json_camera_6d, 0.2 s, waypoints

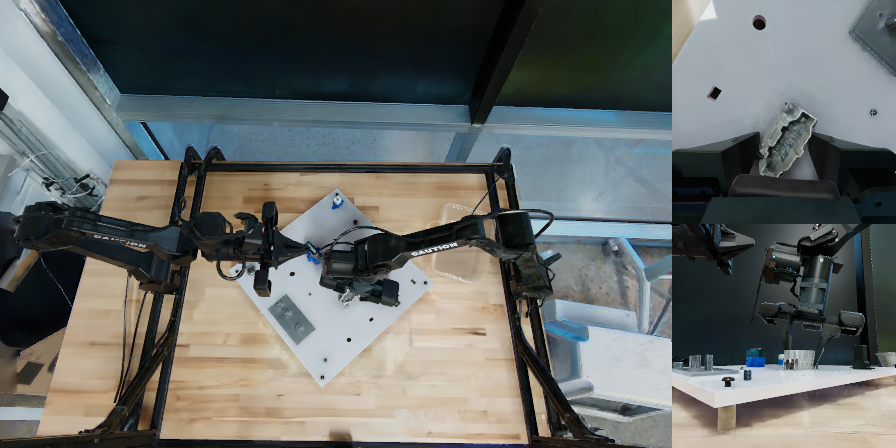R 40 179 1020, -21 51 83, -95 -30 -6, 45. Camera 1050, 0 -42 -91
{"arm": {"position": [0.040, 0.179, 1.020], "rotation": [-0.219, 0.805, -0.551, -0.953, -0.297, -0.055], "gripper": 0.045}}

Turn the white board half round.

{"arm": {"position": [0.046, 0.170, 1.020], "rotation": [-0.038, 0.831, -0.556, -0.981, -0.137, -0.138], "gripper": 0.000}}
